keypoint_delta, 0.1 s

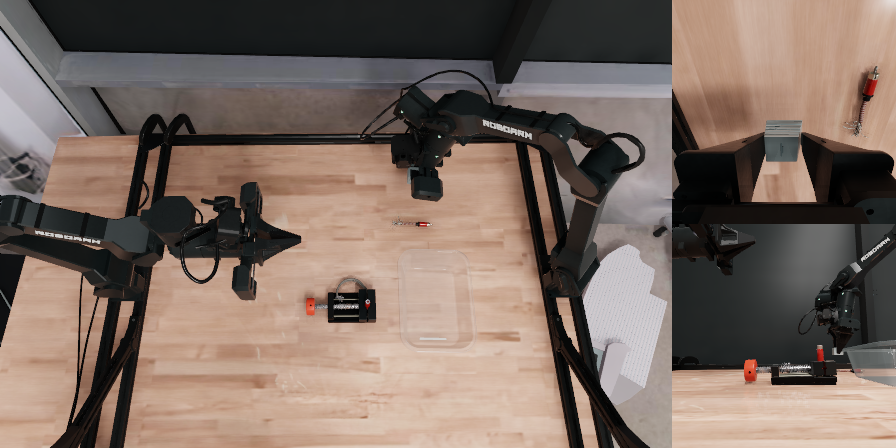R 175 945 546, -20 98 1, -4 0 -100, 30. Camera 1012, 0 91 41, 100 0 0

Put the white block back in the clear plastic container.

R503495467498500471500500532
